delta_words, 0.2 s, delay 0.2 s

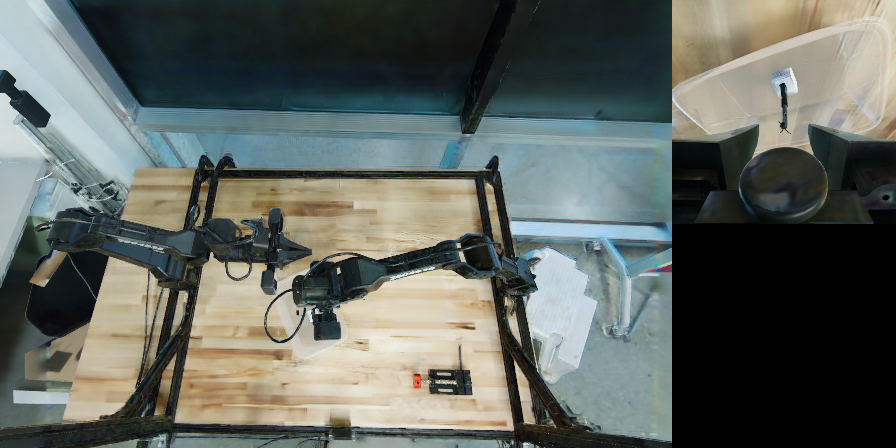R -71 942 208, -41 91 -4, 9 0 -100, 47. Camera 1046, -2 91 42, 100 2 0

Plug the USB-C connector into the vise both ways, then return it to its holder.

R left 2 down 11 away 1 tipaway 1 ccw 1 tipright 3 close 1
